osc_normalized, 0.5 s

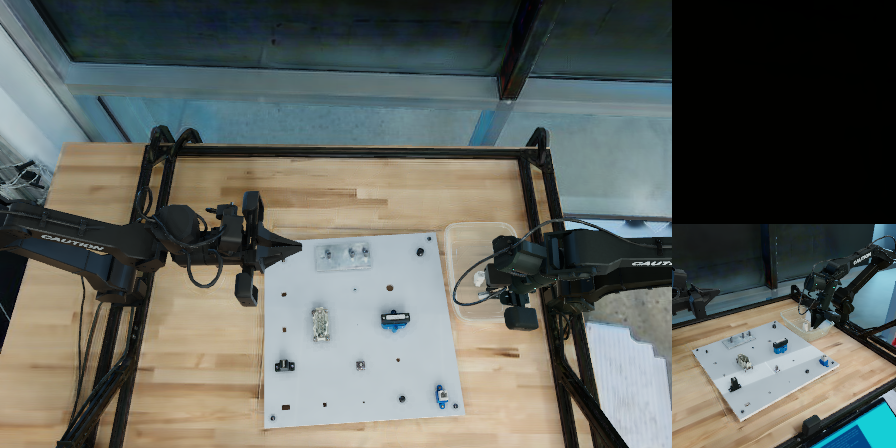R 150 -6 39, 36 1 -93, -4 100 0, 13. Camera 469 310 1028, 1 -43 -90, -100 -2 0

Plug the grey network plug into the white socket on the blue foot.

[0.007, 0.004, 0.223, 0.000, 0.000, 0.000, 1.00]
